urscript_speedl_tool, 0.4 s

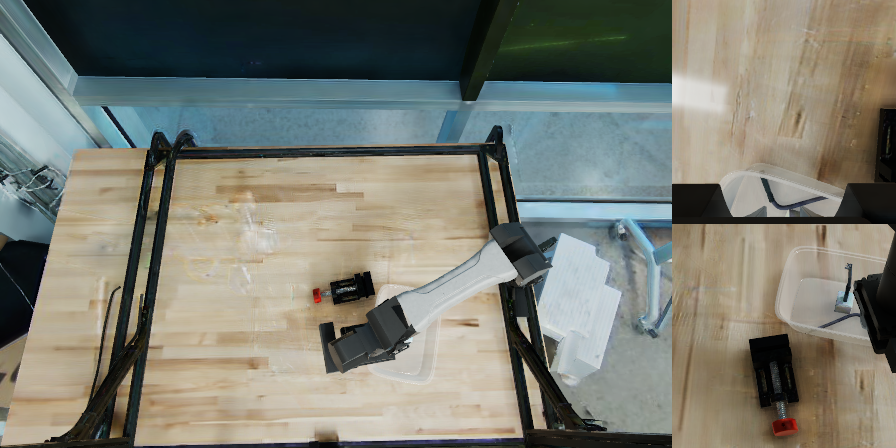R 99 993 150, -16 99 1, -18 -4 98, 29. Camera 1074, 0 92 40, 100 0 0

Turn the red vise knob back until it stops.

speedl(in_tool([0.063, 0.114, 0.014, 0.31, 0.31, 0.09]), a=5)
rq_move(114)
